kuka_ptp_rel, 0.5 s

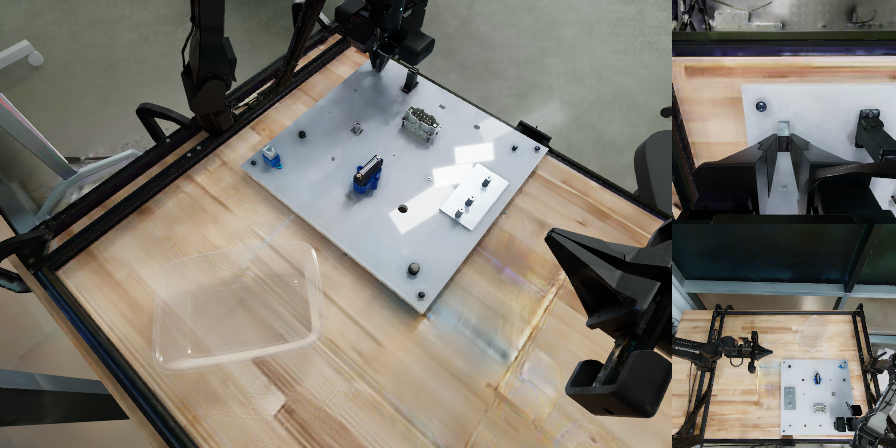R joints 63 106 72 -56 0 153, 150 294 48, -1 -1 -100, 100 0 -1, 10. Camera 488 -208 536, -30 34 -89, 74 67 0

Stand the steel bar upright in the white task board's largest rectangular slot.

PTP_REL {A1 0.01, A2 0.31, A3 -0.58, A4 0.80, A5 0.04, A6 0.03}
GRIP(32.4)
